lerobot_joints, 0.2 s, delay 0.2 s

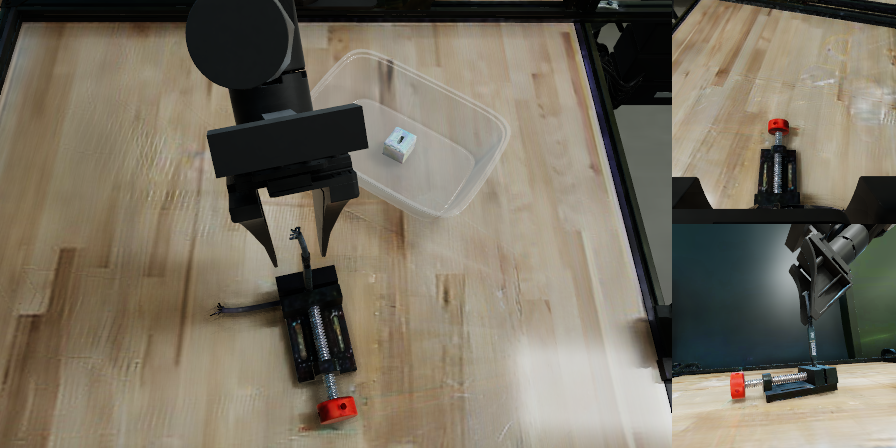R joints -1 92 60 -12 -11 -11, 414 13 119, 72 17 -68, 24 -97 1, 38. Camera 628 43 584, -45 0 -89, 0 100 0
{"j1.pos": -1.5, "j2.pos": 91.7, "j3.pos": 60.1, "j4.pos": -12.1, "j5.pos": -10.6, "j6.pos": -10.7, "grip.pos": 51}

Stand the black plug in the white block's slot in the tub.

{"j1.pos": -0.9, "j2.pos": 95.2, "j3.pos": 59.4, "j4.pos": -10.5, "j5.pos": -10.6, "j6.pos": -10.7, "grip.pos": 51}
